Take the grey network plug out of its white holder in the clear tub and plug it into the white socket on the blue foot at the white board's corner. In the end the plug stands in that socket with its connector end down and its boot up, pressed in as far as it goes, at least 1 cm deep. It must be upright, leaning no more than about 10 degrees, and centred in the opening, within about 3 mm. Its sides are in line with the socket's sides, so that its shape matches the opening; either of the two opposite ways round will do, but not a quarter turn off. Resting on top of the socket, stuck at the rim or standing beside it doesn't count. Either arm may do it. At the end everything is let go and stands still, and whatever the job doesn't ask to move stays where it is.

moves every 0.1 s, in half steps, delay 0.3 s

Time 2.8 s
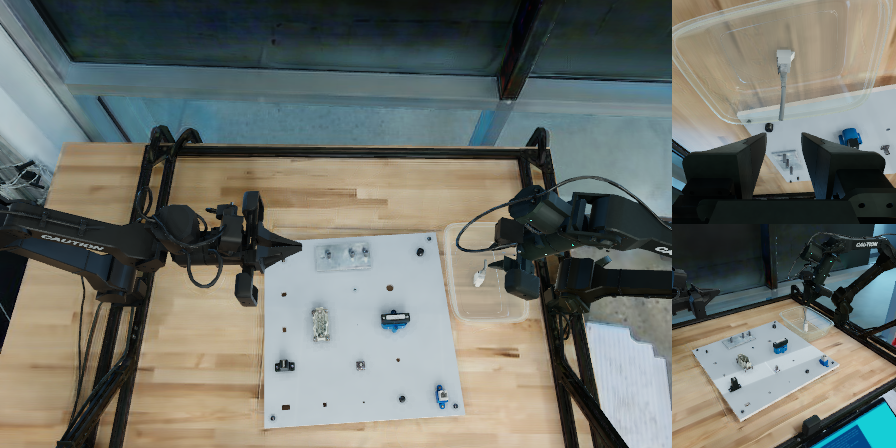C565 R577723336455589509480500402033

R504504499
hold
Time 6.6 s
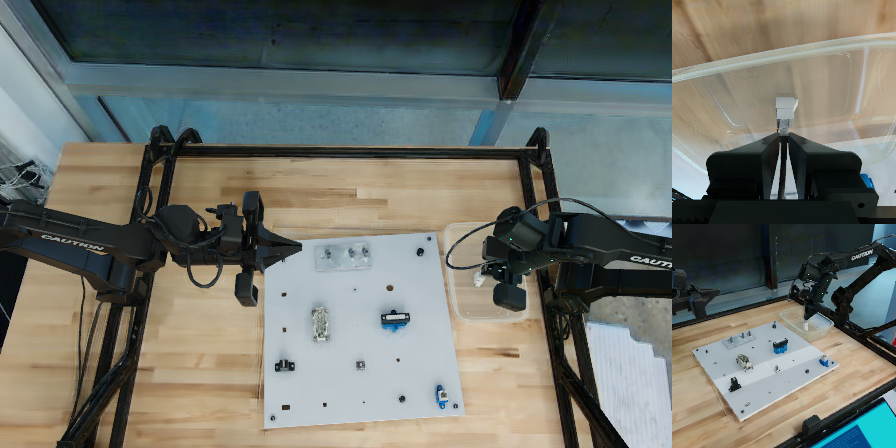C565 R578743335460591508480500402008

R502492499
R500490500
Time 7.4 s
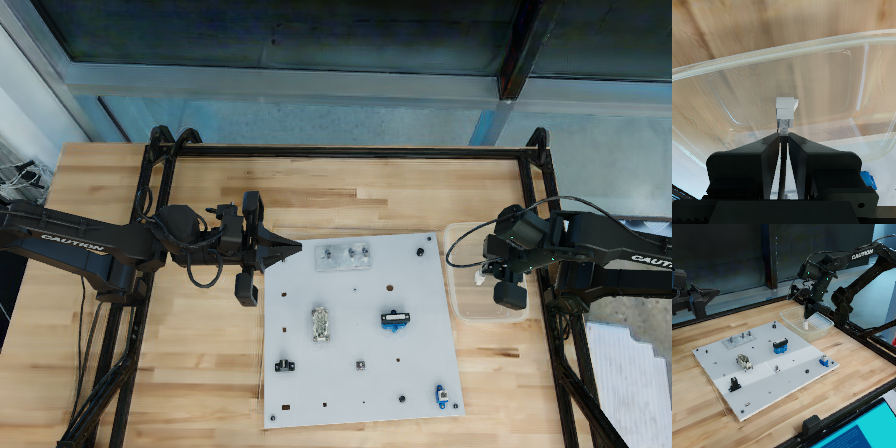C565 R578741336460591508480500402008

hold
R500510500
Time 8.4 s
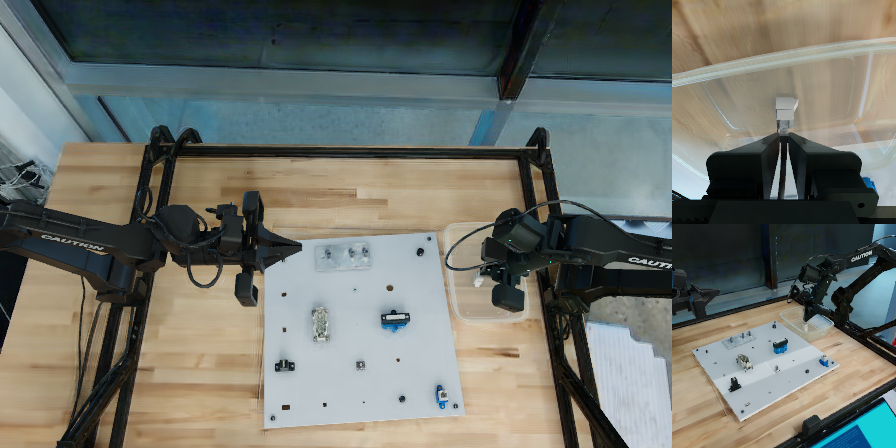C565 R578744335459591508481500402008

hold
hold
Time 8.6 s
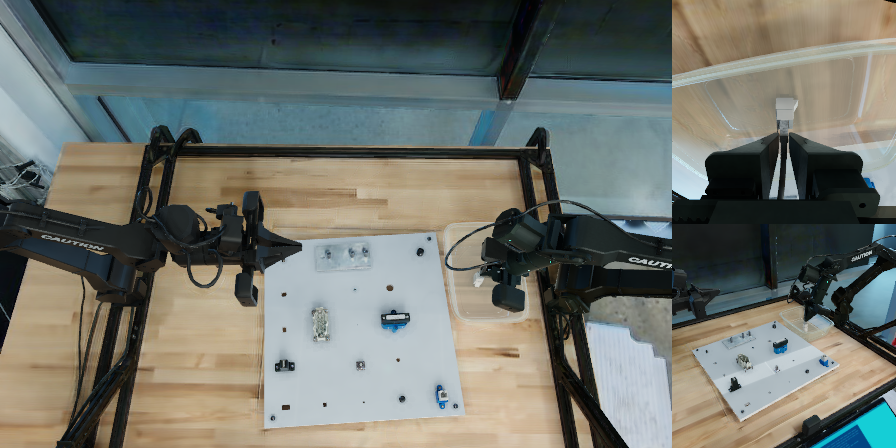C565 R578744335460591508480500402014

hold
R500500500500500500482
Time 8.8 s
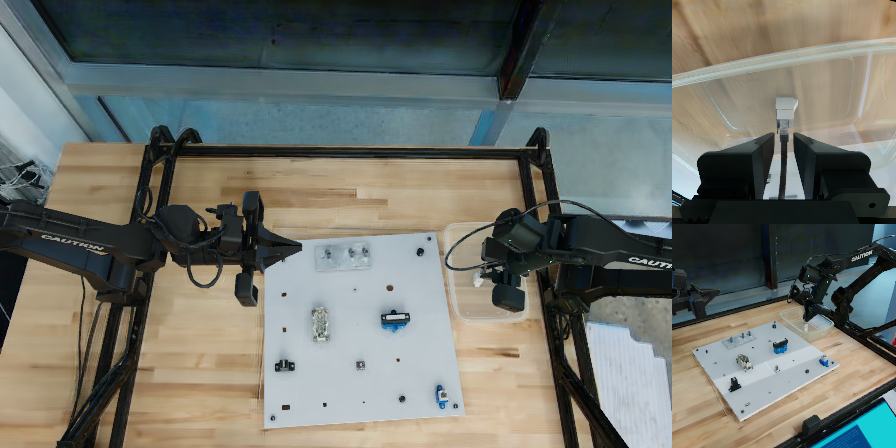C565 R578744335460591508480500402018

R500500500500500500482
R500500500500500500493
R500500500500500500493
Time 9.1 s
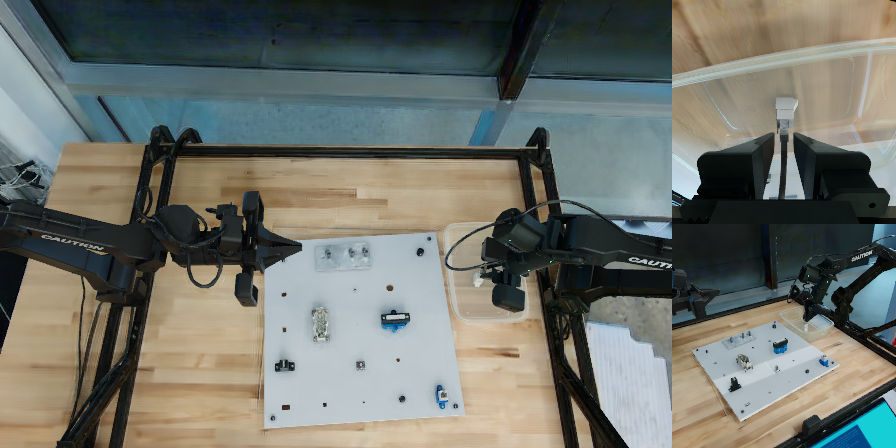C565 R578744335460591508480500402013

R500500500500500500493
R500498500
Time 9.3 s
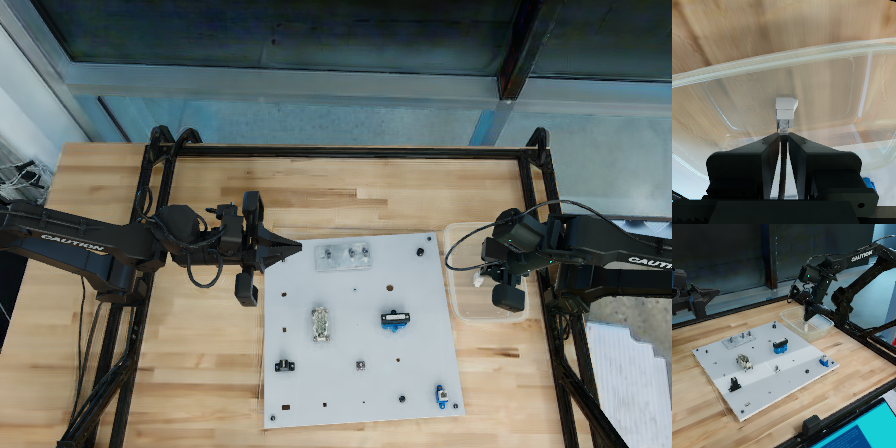C565 R578744335460591508480500402008

R500496500
R500494500
R500490500
R500486500
R500482500
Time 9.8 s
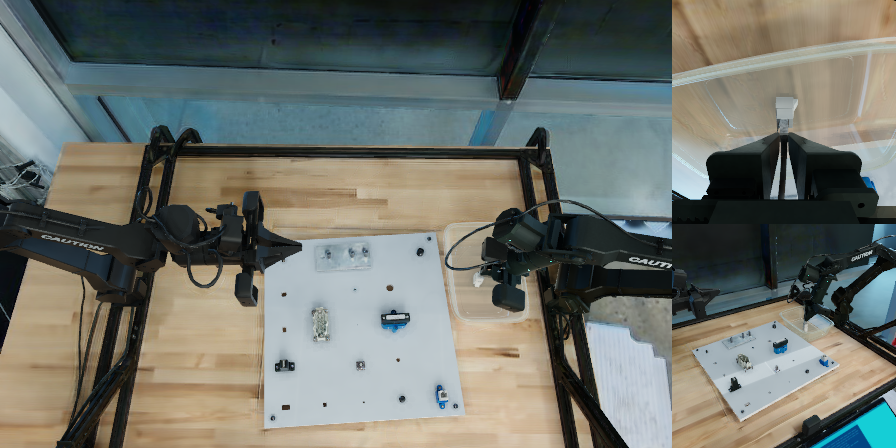C565 R578744335460591508480500402008

R500488500
R500496500
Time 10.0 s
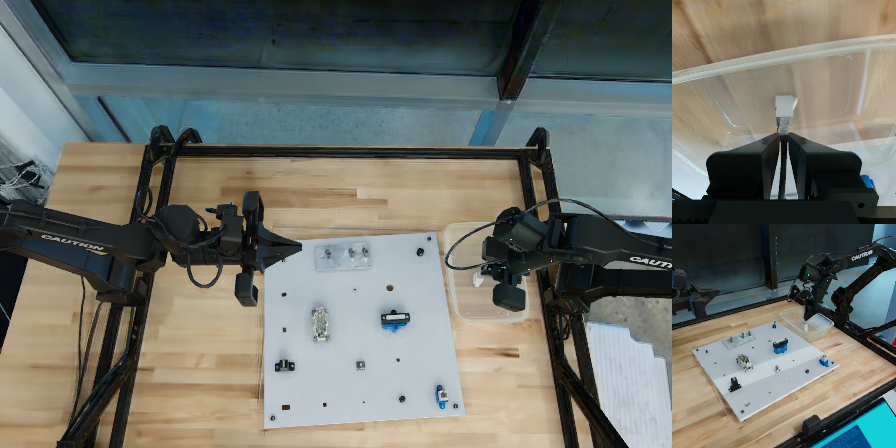C565 R578743335460591508480500402008

hold
hold
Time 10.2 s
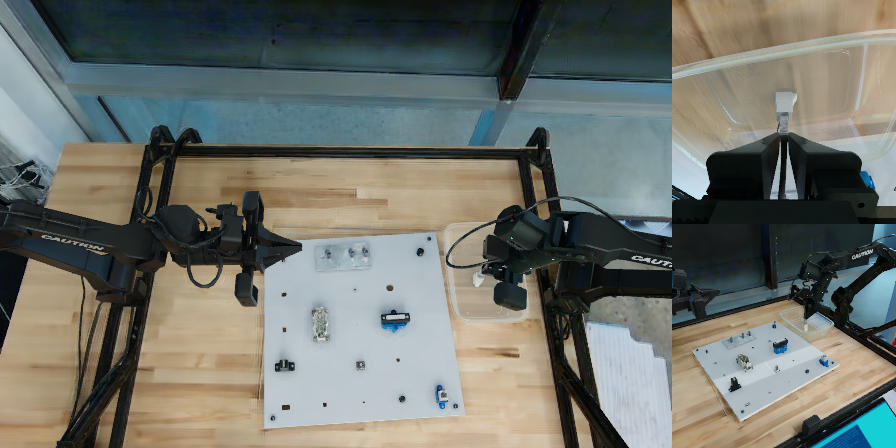C565 R578741335460591508480500402008

R498478497
R497458492
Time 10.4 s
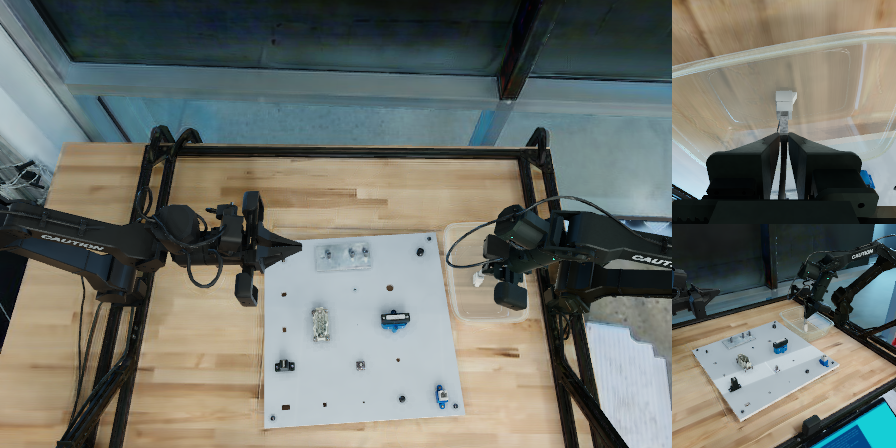C565 R578741335460591508480500402008

R484438465502496499493
R472428437503492498493
R468446428503492498493
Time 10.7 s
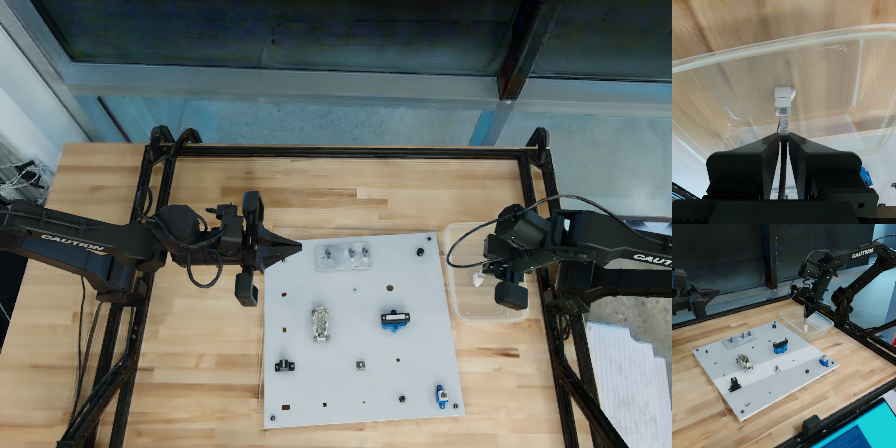C565 R578738335460591508481500402008

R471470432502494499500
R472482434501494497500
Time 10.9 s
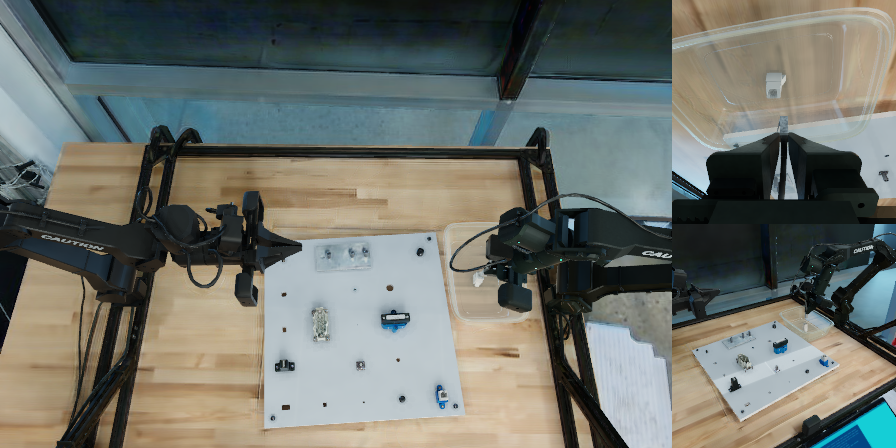C565 R576731330459591507483501401006

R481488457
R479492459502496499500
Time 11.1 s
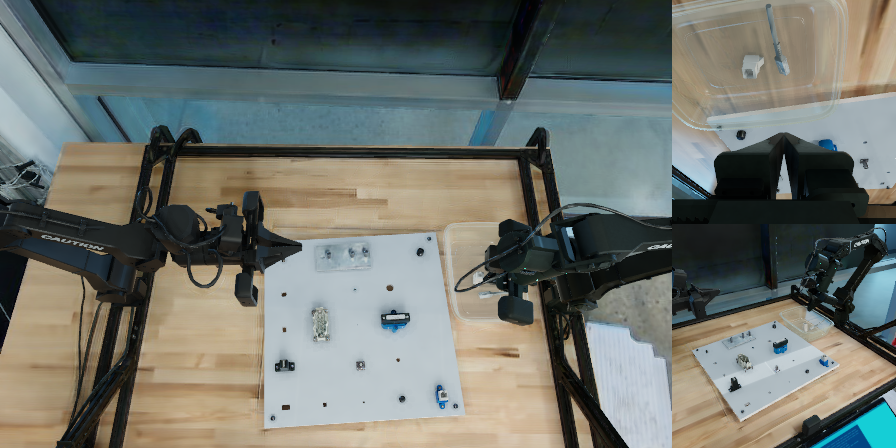C565 R573726323460591508486502401000

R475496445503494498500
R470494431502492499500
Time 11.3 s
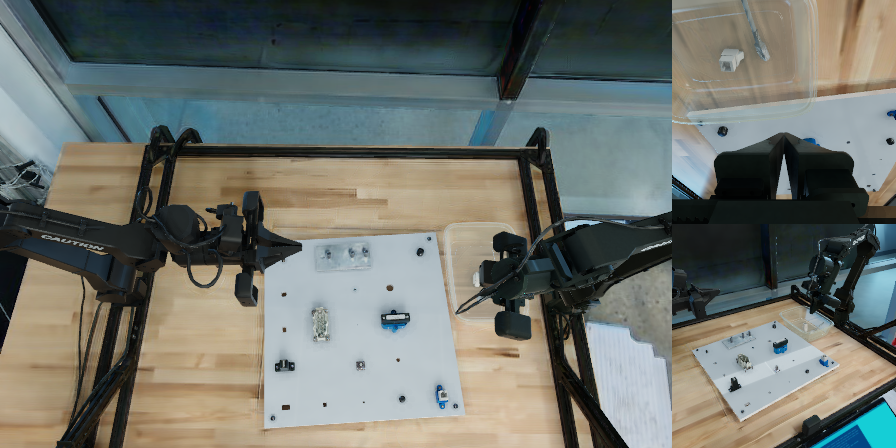C565 R570725317461592507487502401000

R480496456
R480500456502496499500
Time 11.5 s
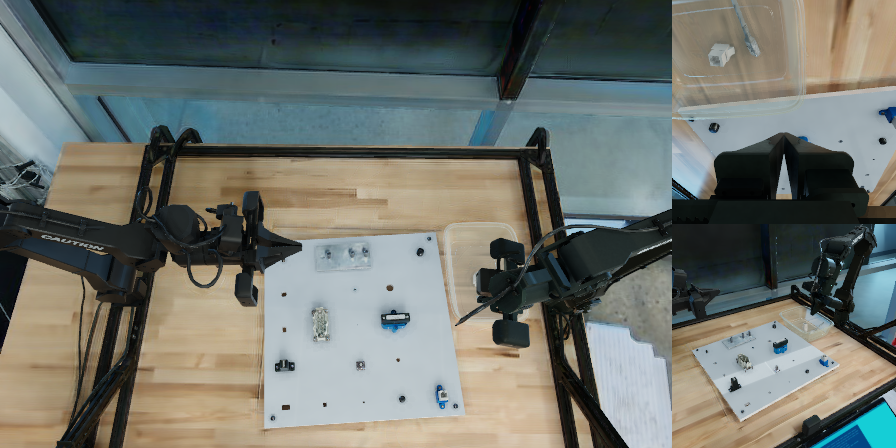C565 R568725313462592507490503401000

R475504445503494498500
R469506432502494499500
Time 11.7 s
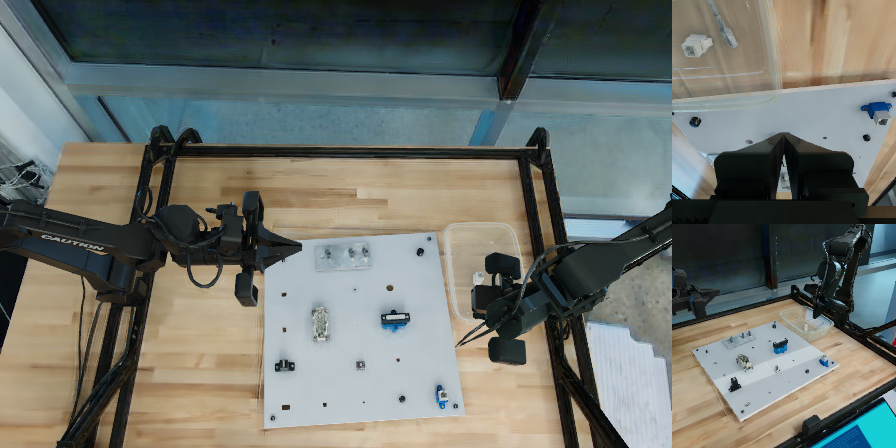C565 R565724306462592507491504400000

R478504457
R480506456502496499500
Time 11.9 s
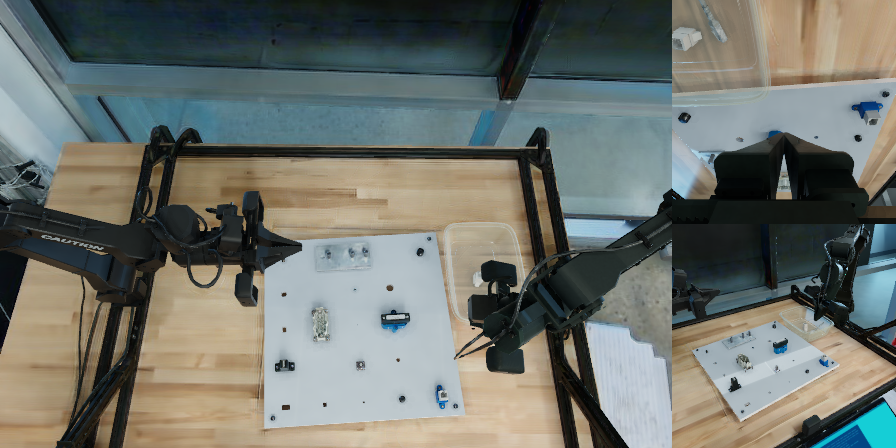C565 R563725302463592507494505400000

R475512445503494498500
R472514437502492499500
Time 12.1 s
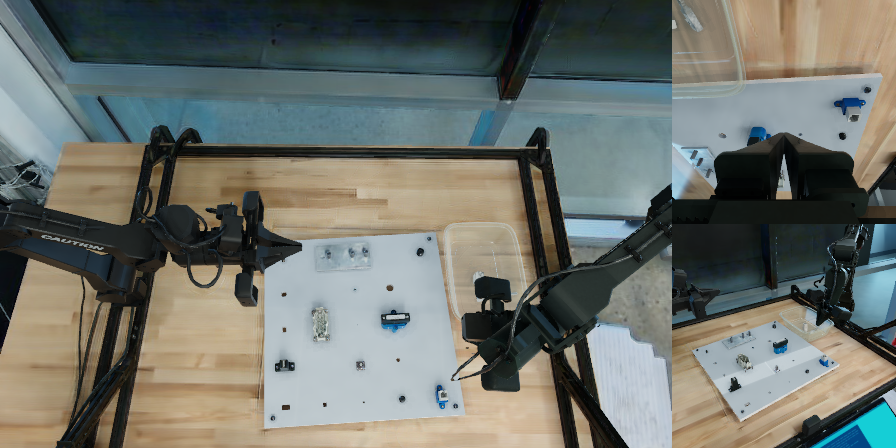C565 R560725296463593507496505400000

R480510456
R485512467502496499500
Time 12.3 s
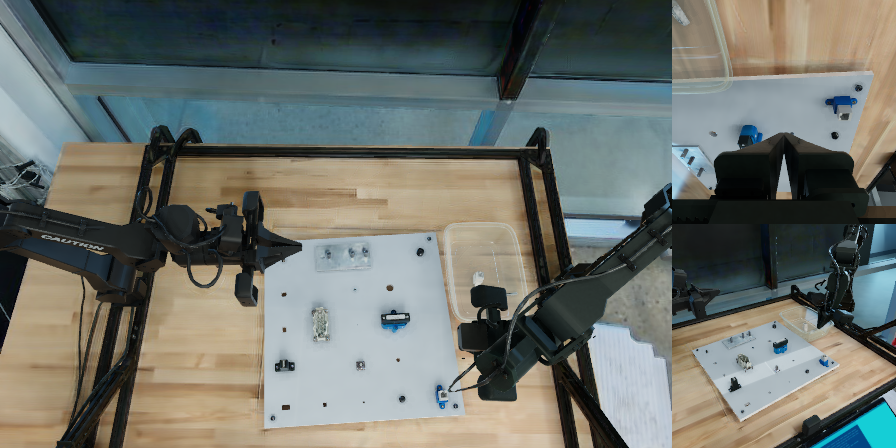C565 R558726291463593507497506400000

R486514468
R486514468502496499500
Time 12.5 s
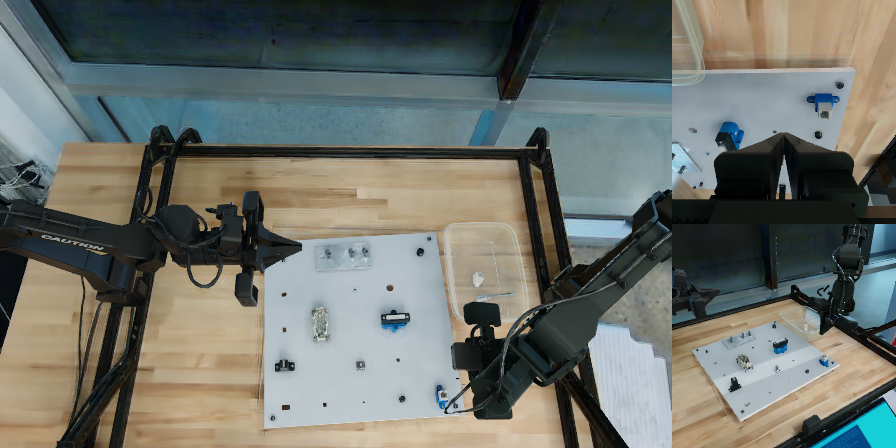C565 R556728285463593506500507400000

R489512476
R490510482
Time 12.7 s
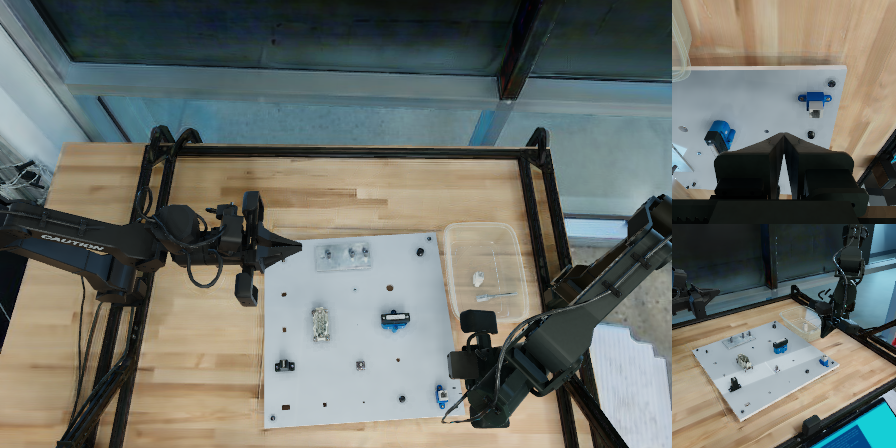C565 R554729282464593506501507400000

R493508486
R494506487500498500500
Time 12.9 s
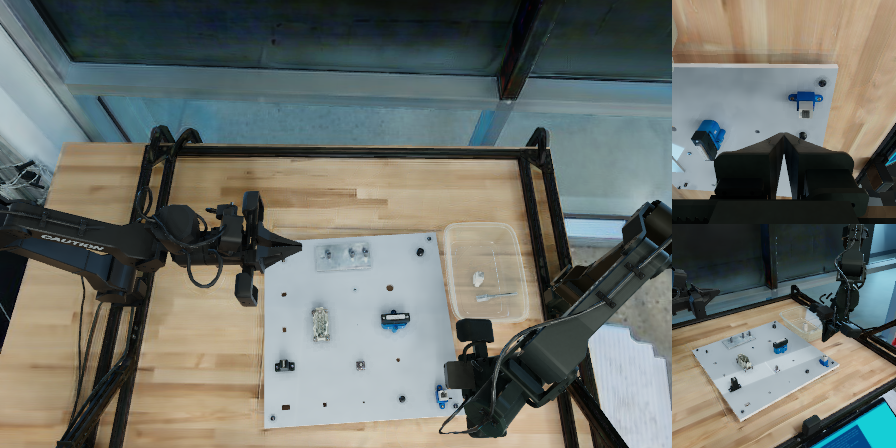C565 R553730279464593507502508400000

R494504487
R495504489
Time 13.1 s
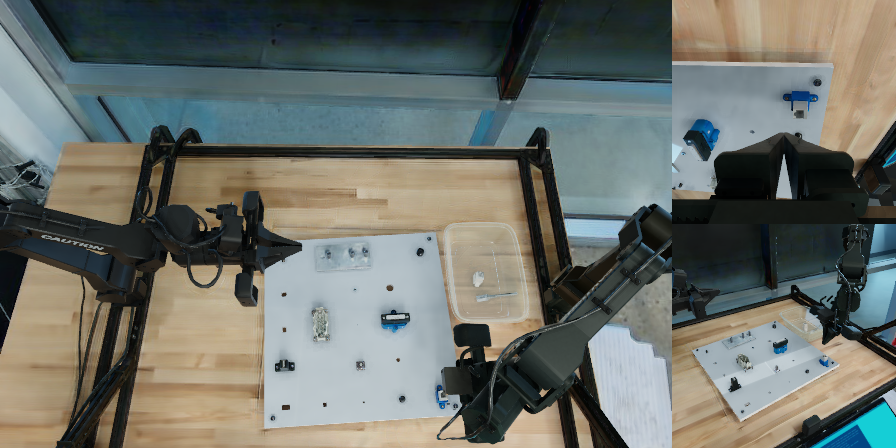C565 R552731278464593507503508400000

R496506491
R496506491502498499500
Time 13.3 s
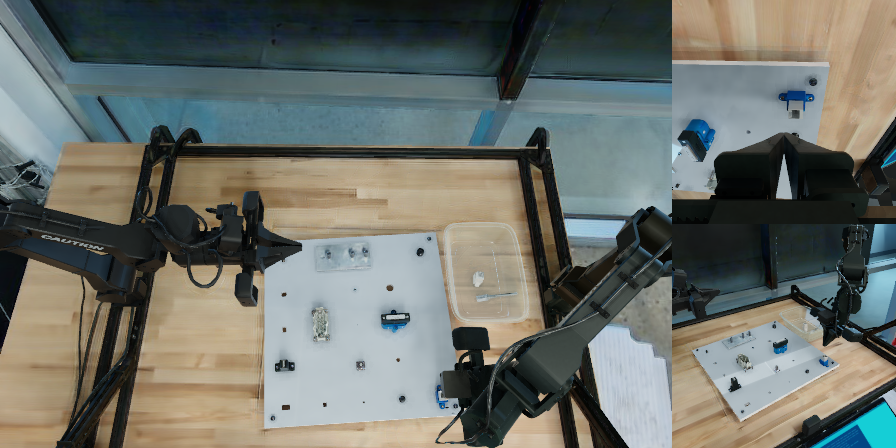C565 R552732277464593506503508400000

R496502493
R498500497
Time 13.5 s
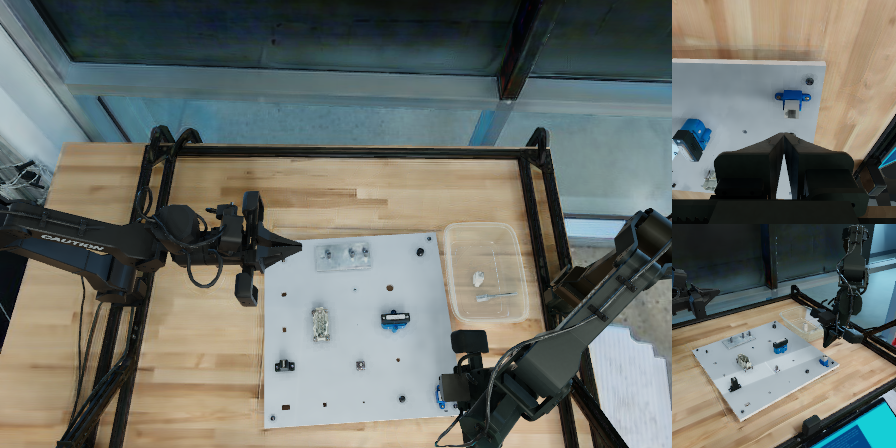C565 R551733276464593506503508400000

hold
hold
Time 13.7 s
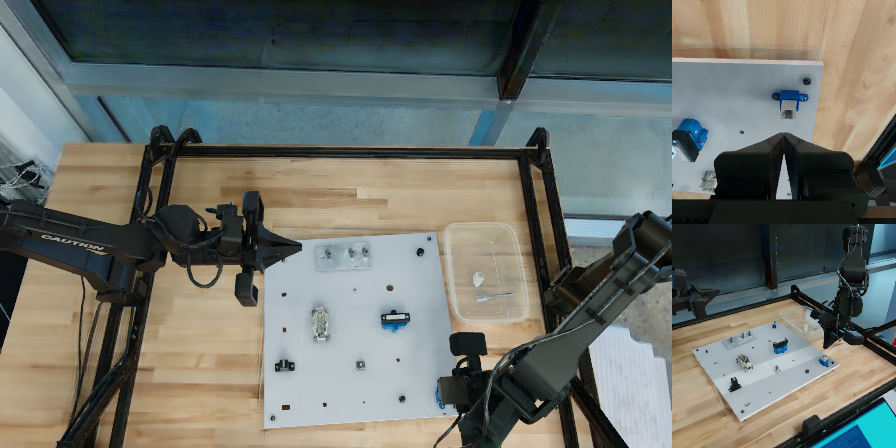C565 R551733275464593506504508400000

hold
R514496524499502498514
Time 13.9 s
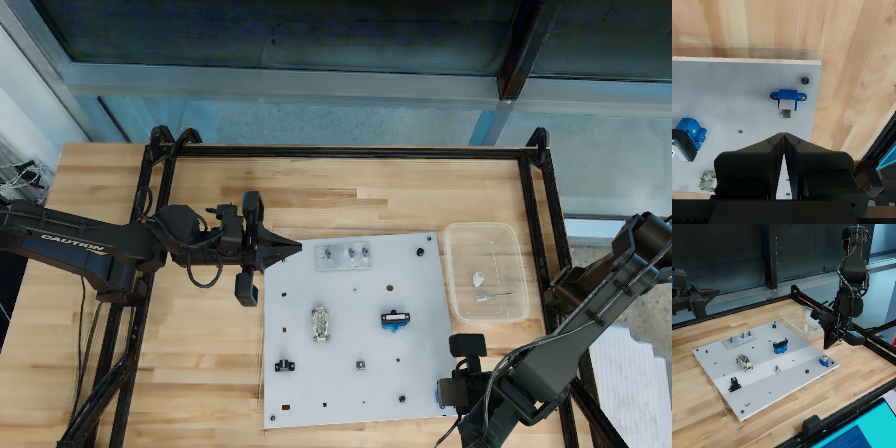C565 R551733274464593506504508400000

R529492546497504499507
R537492559497504499508
R540494562497504499500
R540494562
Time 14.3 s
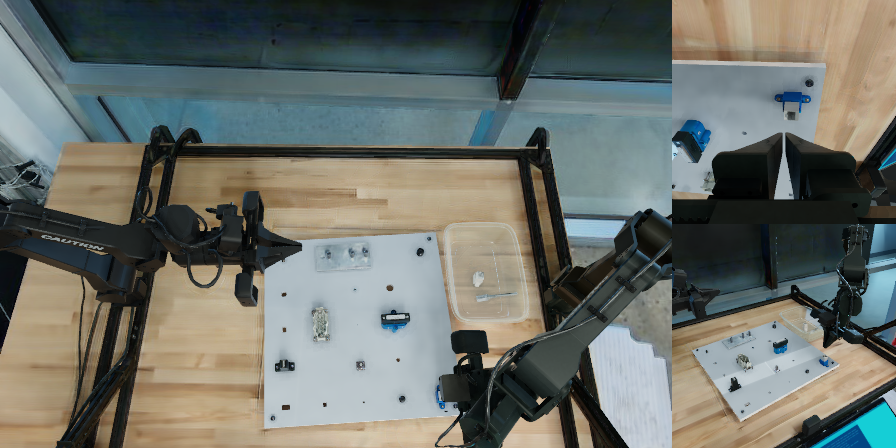C565 R552733277465593506503508400006

R526496538
R526500538497502499507
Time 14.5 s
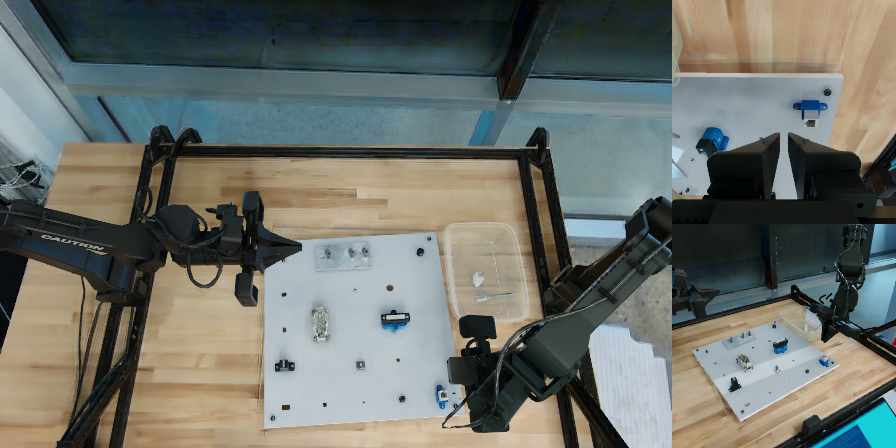C565 R556732283465593506501507400009

R532500551497504499507
R539502565497506499500
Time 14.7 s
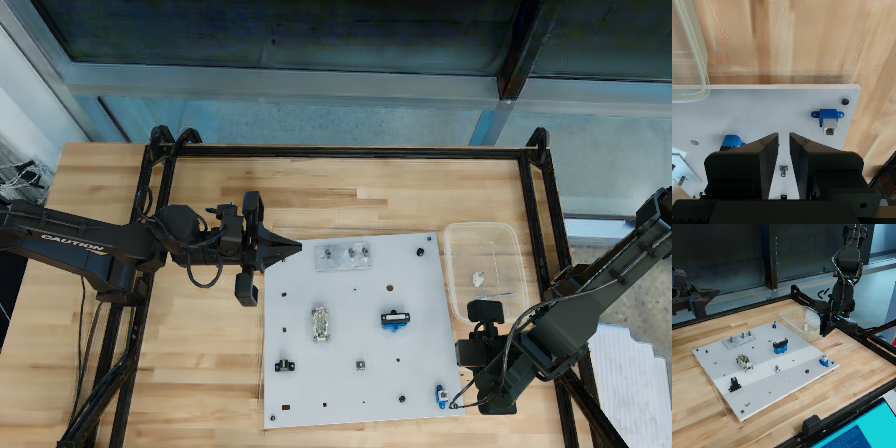C565 R560731289465593506501507400010

R524502539
R526504538499504498507
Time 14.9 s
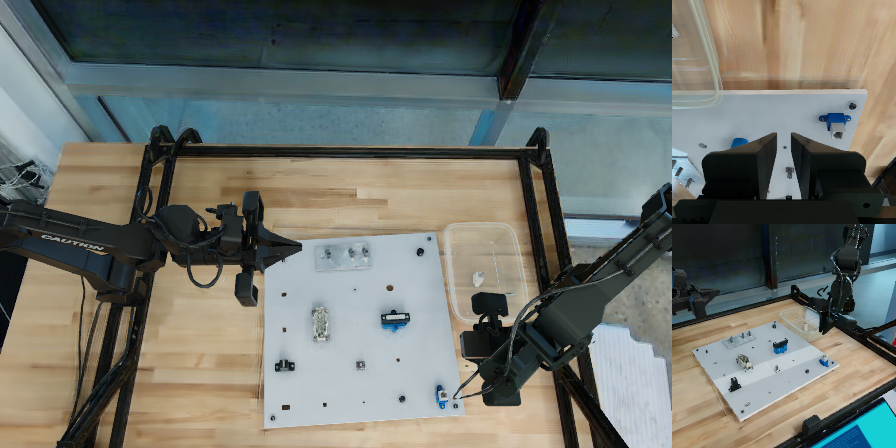C565 R562731293465594505499505400015

R534506550499504498507
R540510562496504498500
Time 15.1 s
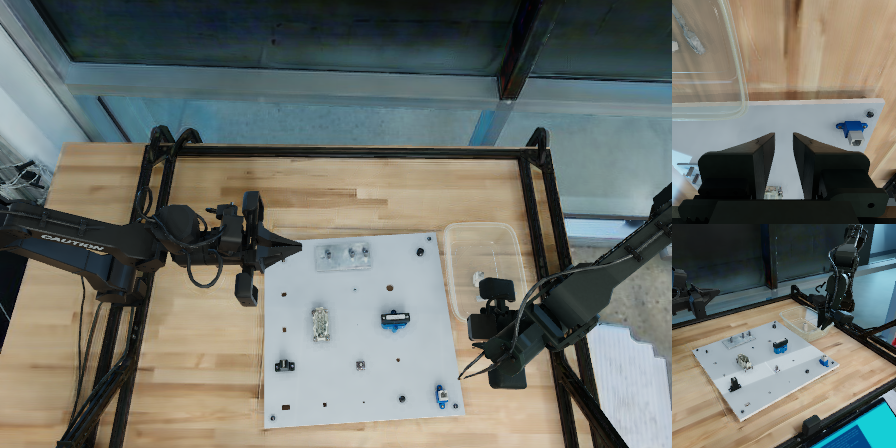C565 R566731299465594505498505400017

R524506539
R525510536497502499500
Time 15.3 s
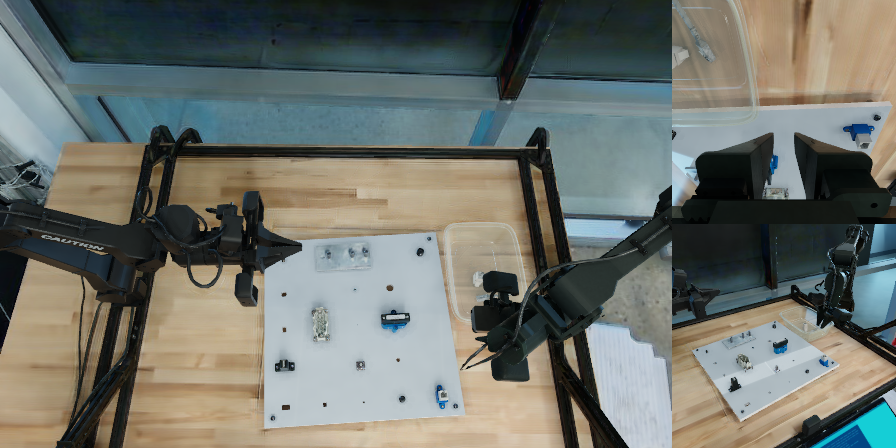C565 R569731303466594505496504400021

R530516545
R532518551499504498500
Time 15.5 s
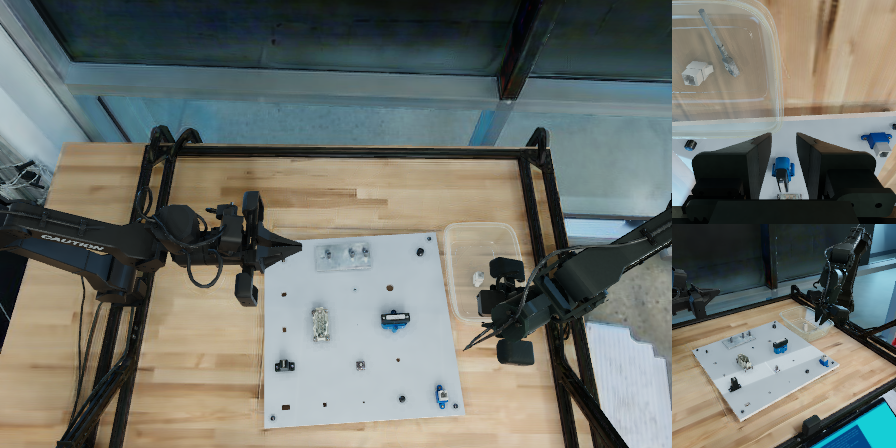C565 R572732309466594505495503400023

R526512538
R519512528498502501500
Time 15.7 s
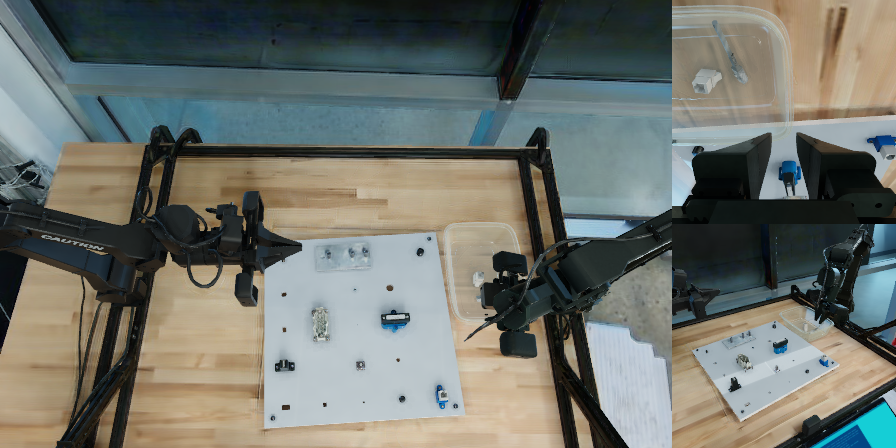C565 R575733312466594504494502400023

R516516523
R513516520497502499500
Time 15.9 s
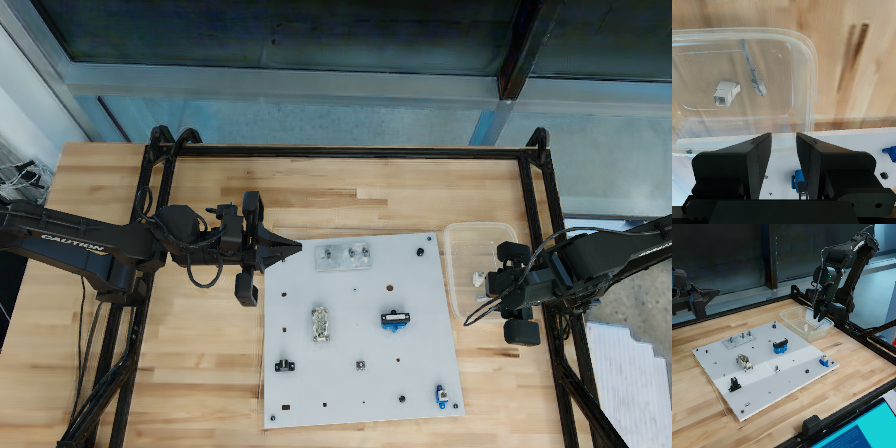C565 R578735317467594504493502400023

R510512515
R508510512
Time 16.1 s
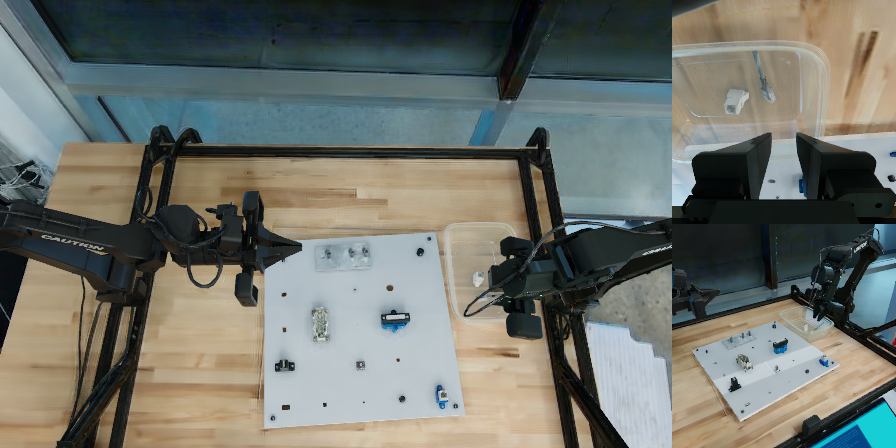C565 R580736320467594504492501400023

R506508508
R506506508
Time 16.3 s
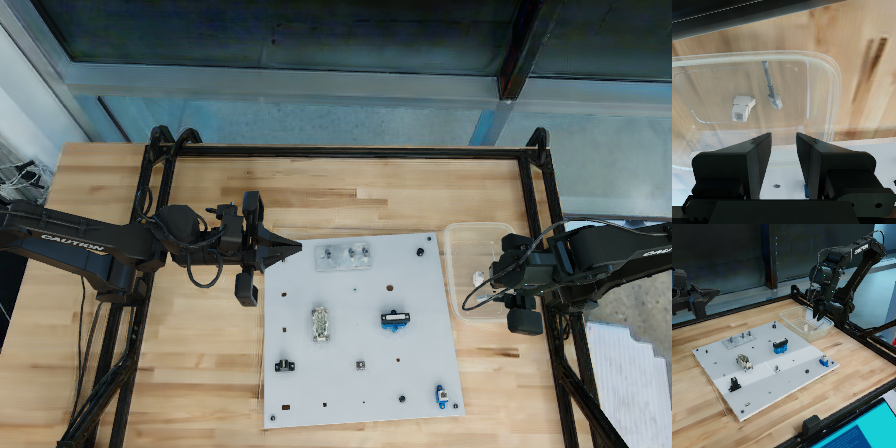C565 R581737322467594503492501400023

R503506508
R506506508
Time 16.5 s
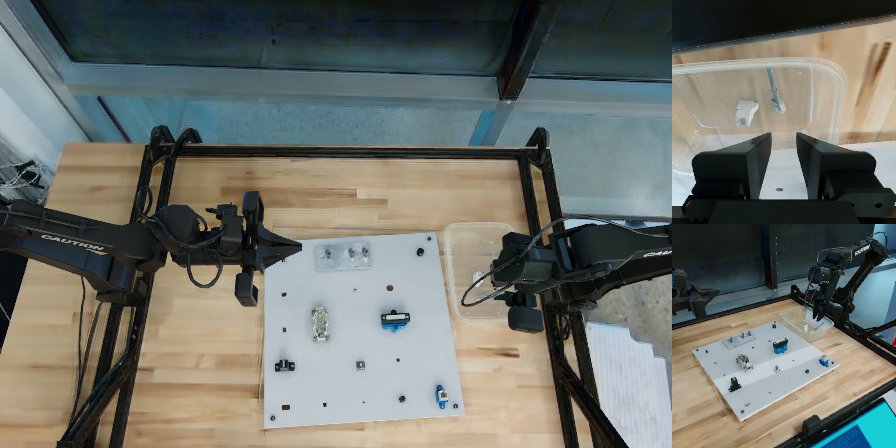C565 R582738323467594503491500400023

R506506508500502500500
R503504505
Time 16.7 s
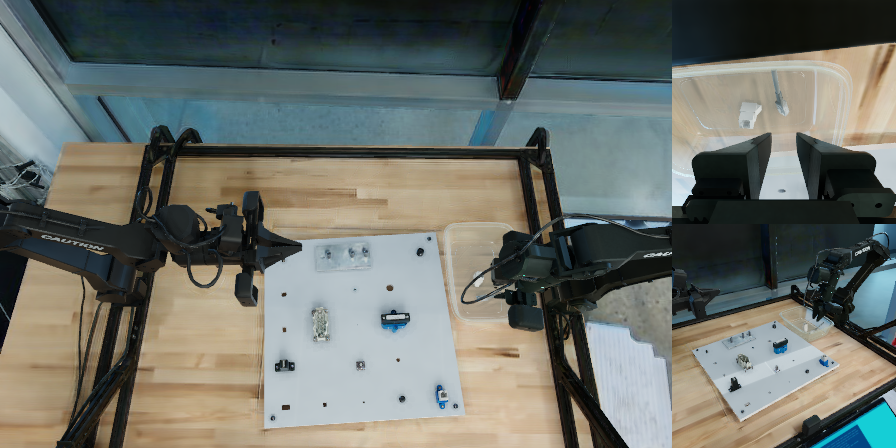C565 R582739324467594503491500400023

hold
hold
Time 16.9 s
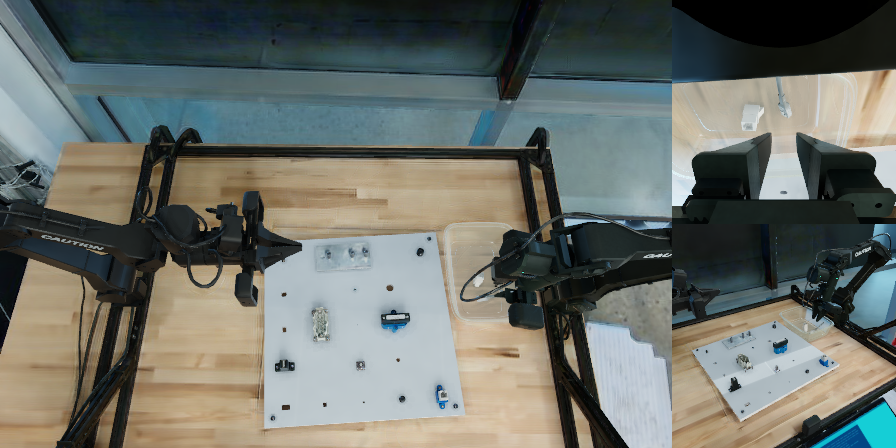C565 R583740325467594503491500400023

hold
R496514498499492503507
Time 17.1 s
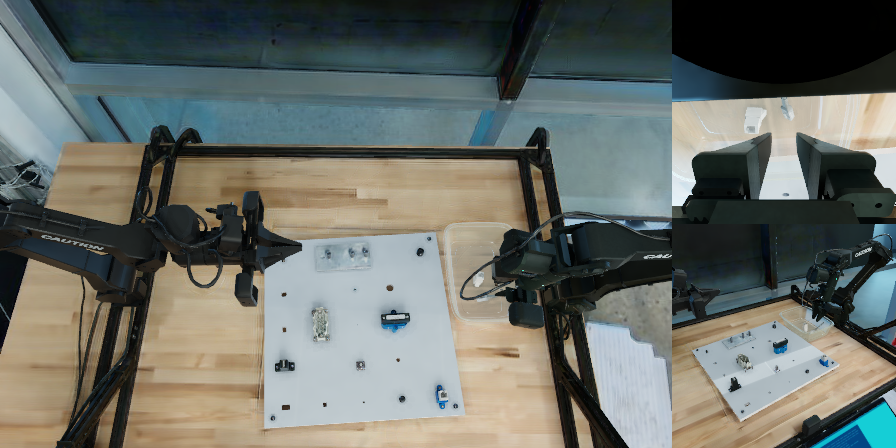C565 R583740325467594503491500400023

R493528497499484506507
R492536498501486504500
R494534499499490503500
